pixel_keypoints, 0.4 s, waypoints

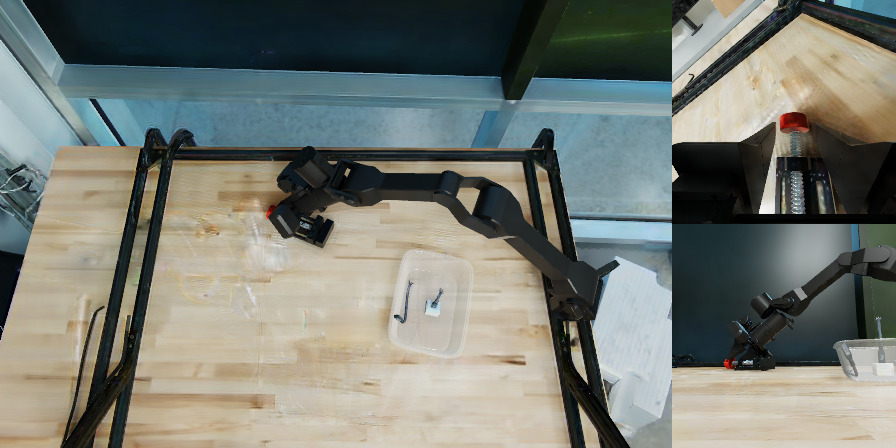R -129 -28 1129, -75 24 62, 40 -58 71, 41. Camera 1036, 0 -43 -90

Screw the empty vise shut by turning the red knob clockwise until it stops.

R479460503436492507446474499
